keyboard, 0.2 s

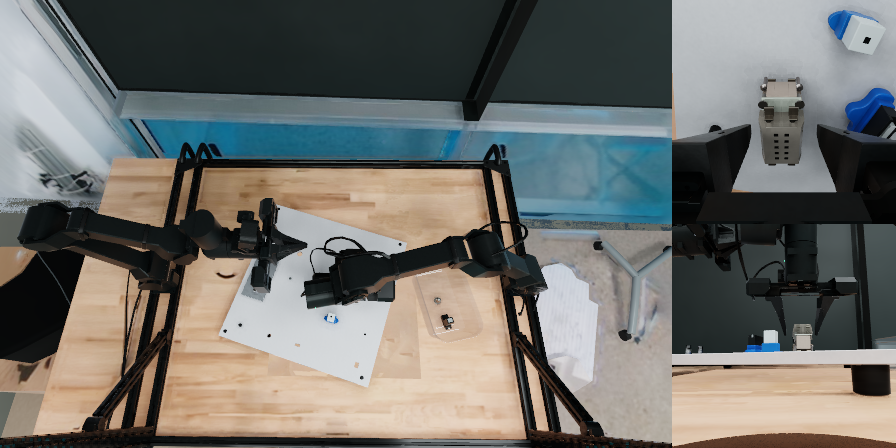R 39 948 270, 0 96 27, -100 0 2, 53. Camera 1027, 0 91 42, 100 0 0

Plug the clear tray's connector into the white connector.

> a2 r11
